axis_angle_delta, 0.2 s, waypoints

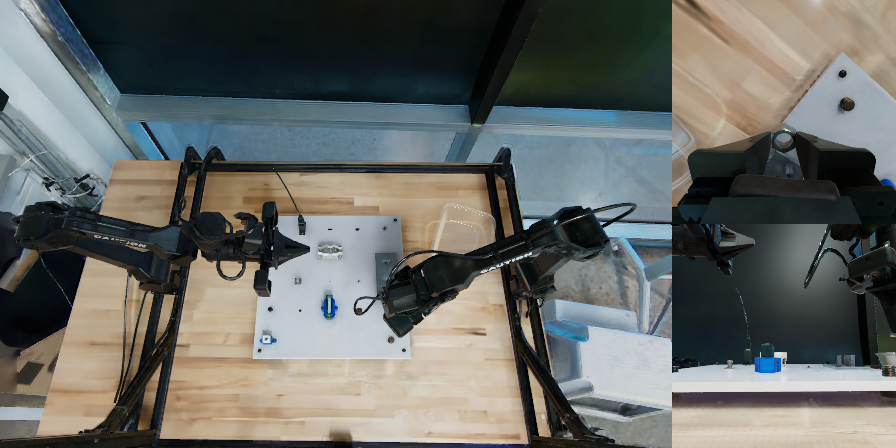R 288 71 98, 2 0 -100, 80 60 1, 23. Camera 476 293 1050, 0 -42 -91, -100 0 0

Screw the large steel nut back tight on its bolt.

position: 2.0 2.0 -0.3; rotation: 0.00 0.02 1.00 7.3; gripper: 0.0
